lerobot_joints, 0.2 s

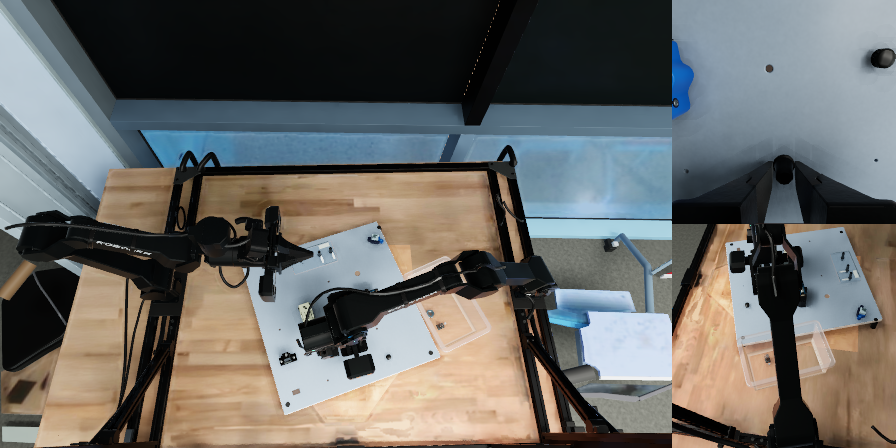R joints 17 140 123 -75 1 3, 447 133 48, -1 -2 -100, -24 97 -1, 15. Camera 482 327 1047, 0 -44 -90, -100 1 0
{"j1.pos": 16.8, "j2.pos": 139.6, "j3.pos": 123.2, "j4.pos": -74.6, "j5.pos": 0.7, "j6.pos": 2.9, "grip.pos": 19}

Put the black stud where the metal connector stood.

{"j1.pos": 16.8, "j2.pos": 139.6, "j3.pos": 123.1, "j4.pos": -74.5, "j5.pos": 0.7, "j6.pos": 2.9, "grip.pos": 3}
